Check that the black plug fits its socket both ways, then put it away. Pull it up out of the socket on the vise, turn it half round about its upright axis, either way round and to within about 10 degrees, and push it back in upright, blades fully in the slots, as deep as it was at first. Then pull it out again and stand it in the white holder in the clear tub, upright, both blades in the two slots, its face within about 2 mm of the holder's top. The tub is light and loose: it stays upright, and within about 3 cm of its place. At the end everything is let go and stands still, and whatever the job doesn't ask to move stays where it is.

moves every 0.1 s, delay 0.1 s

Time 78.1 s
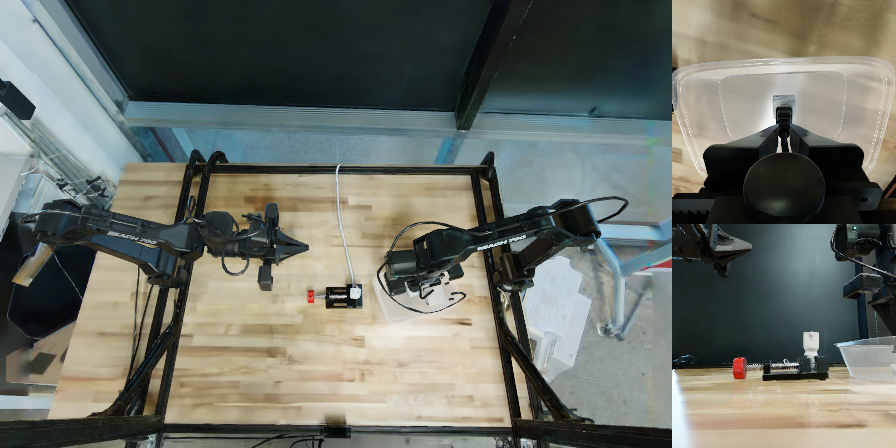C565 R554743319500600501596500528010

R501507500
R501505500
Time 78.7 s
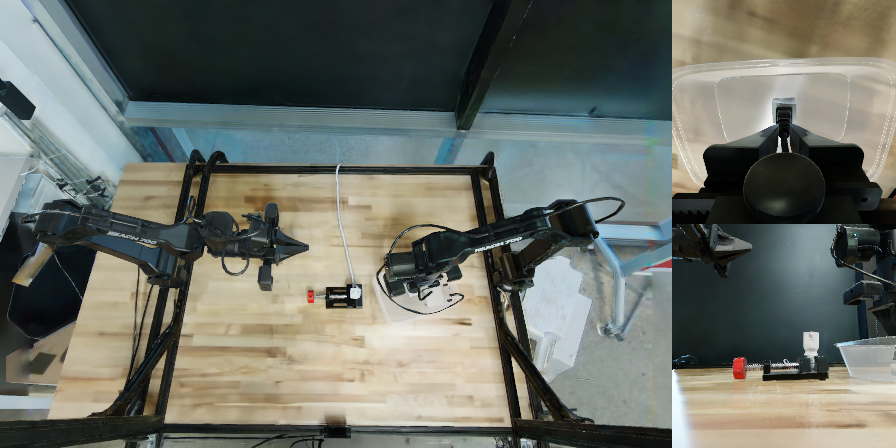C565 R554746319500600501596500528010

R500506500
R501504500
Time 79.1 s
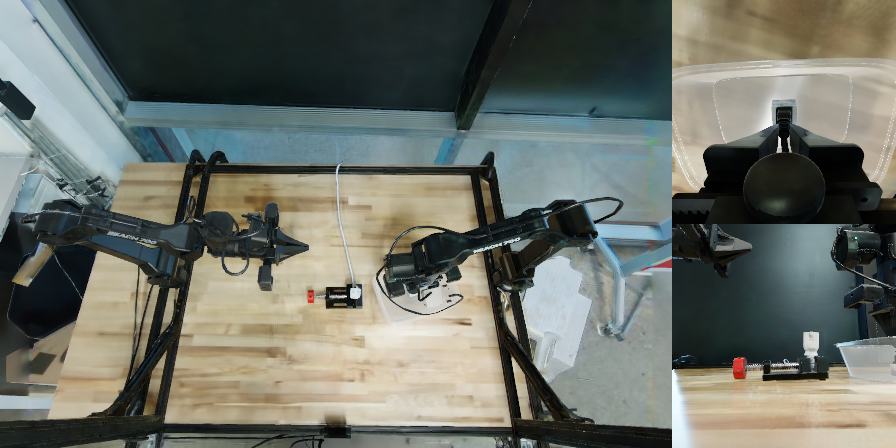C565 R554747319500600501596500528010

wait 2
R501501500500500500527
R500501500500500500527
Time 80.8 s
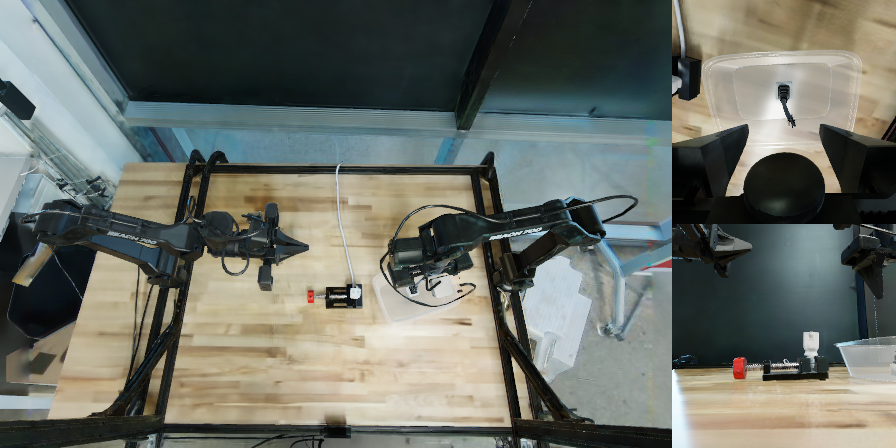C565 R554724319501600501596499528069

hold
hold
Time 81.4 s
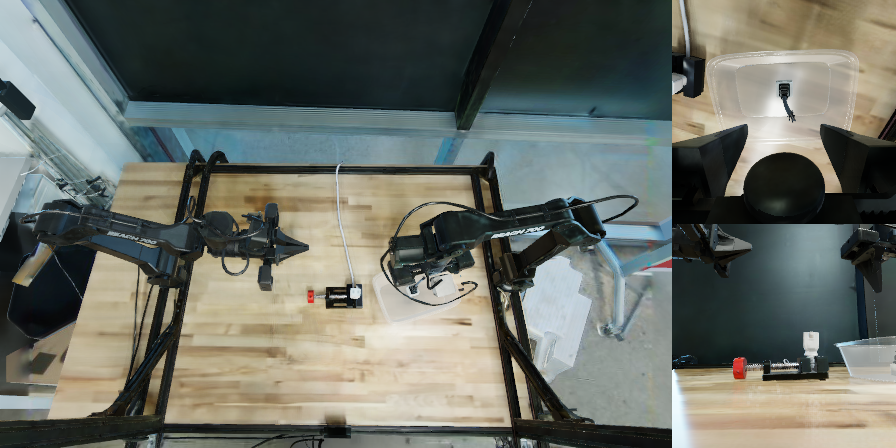C565 R554723319500600501596499528070

hold
hold
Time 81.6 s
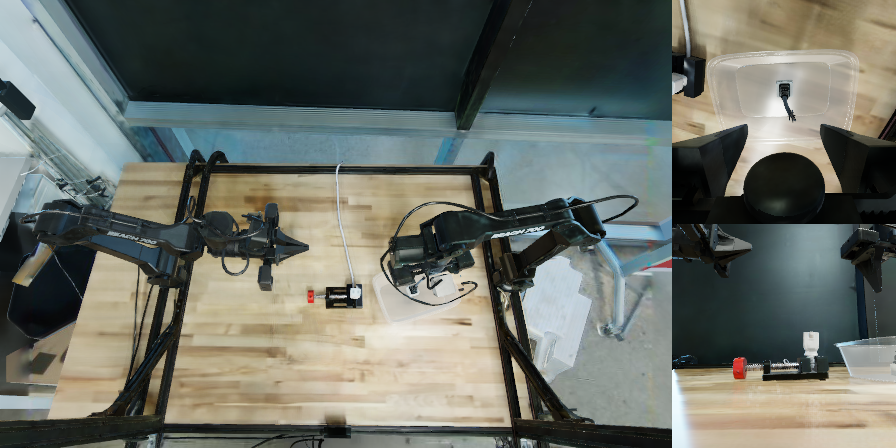C565 R554722319500600501596499528070

hold
hold
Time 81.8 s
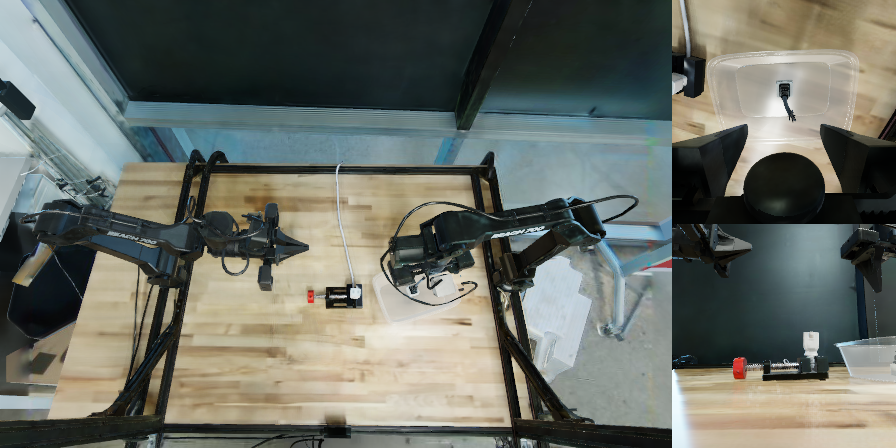C565 R554722319500600501596499528070

hold
hold
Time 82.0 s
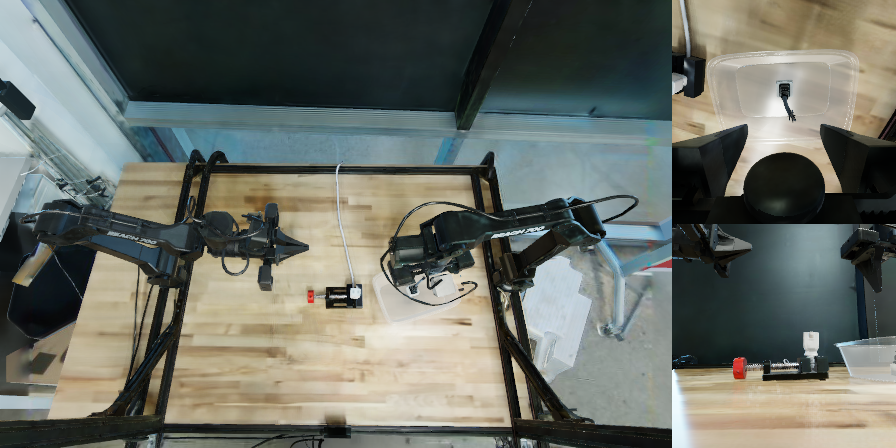C565 R554722319500600501596499528070

done
